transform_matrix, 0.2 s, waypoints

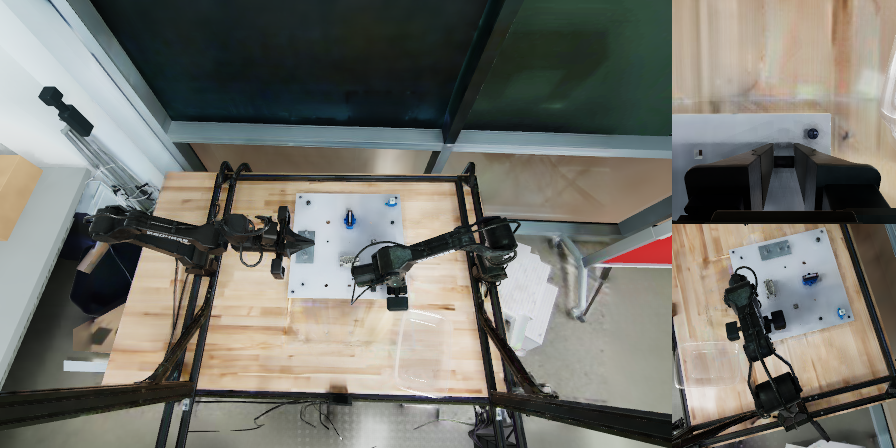R 282 53 46, -25 0 -97, -1 100 0, 16. Camera 456 298 1015, 3 -42 -91, -100 -3 -2
matrix: -0.969 -0.006 -0.246 0.282 -0.006 1.000 0.002 0.053 0.246 0.003 -0.969 0.046; gripper: 0.016

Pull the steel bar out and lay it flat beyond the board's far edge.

matrix: -0.969 -0.006 -0.247 0.282 -0.006 1.000 0.002 0.054 0.247 0.003 -0.969 0.055; gripper: 0.000
